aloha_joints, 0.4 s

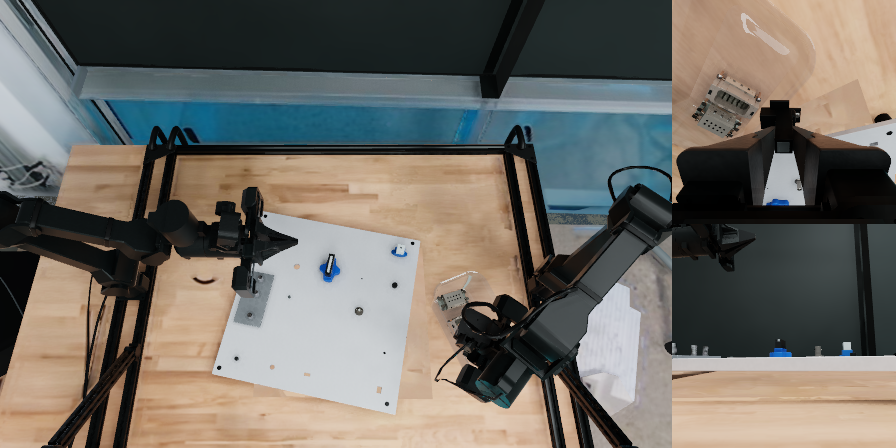R joints 47 83 62 -67 15 78, 200 154 122, 23 -14 -96, 51 86 0, 13. Camera 456 316 1024, 1 -42 -91, -100 -2 0
[0.828, 1.444, 1.087, -1.163, 0.262, 1.354, 0.16]

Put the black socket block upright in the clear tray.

[0.998, 1.288, 0.912, -1.199, 0.273, 1.588, 0.00]
